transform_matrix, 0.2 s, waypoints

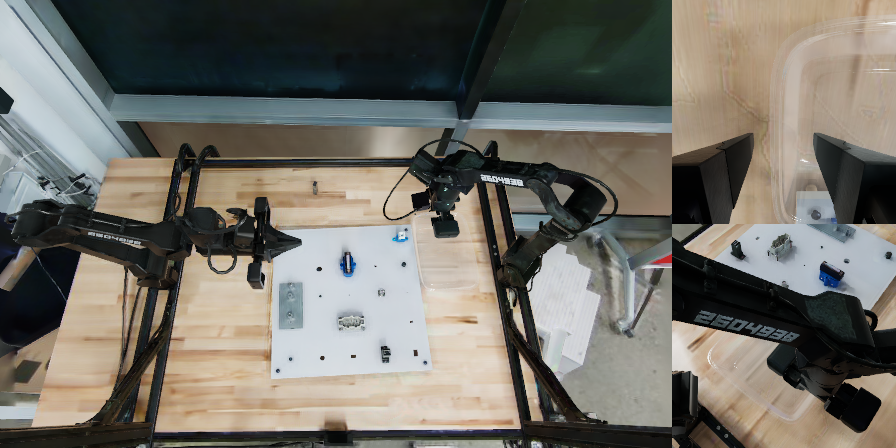R 185 -165 45, -1 1 -100, -6 100 1, 45. Camera 466 316 1010, 0 -43 -90, -100 0 0
matrix: -0.998 -0.056 -0.007 0.185 -0.056 0.998 0.008 -0.165 0.007 0.008 -1.000 0.045; gripper: 0.045

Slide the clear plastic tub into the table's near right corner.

matrix: -0.998 -0.060 -0.015 0.183 -0.060 0.998 0.014 -0.163 0.014 0.015 -1.000 0.045; gripper: 0.046
